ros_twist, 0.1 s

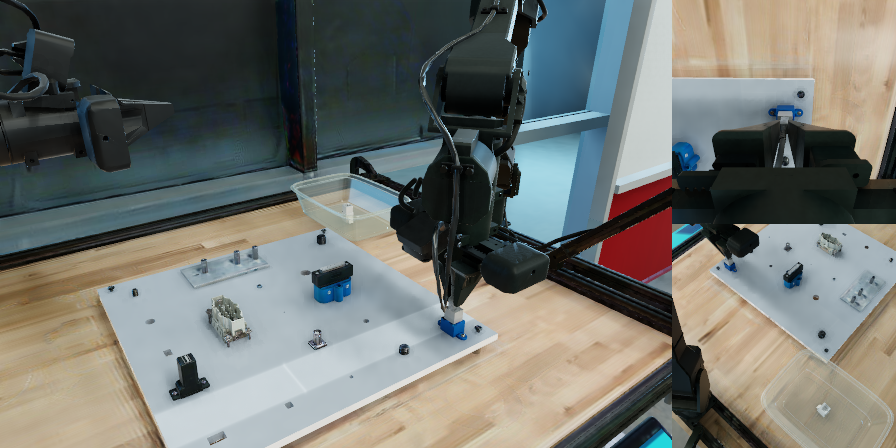R 288 198 80, -3 -3 -100, 1 100 -3, 8. Camera 696 548 396, -52 -76 -40, -83 56 0

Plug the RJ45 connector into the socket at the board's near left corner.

twist: {linear: {x: -0.002, y: -0.007, z: -0.020}, angular: {x: 0.15, y: -0.11, z: -0.04}}
gripper: {position: 0.000}
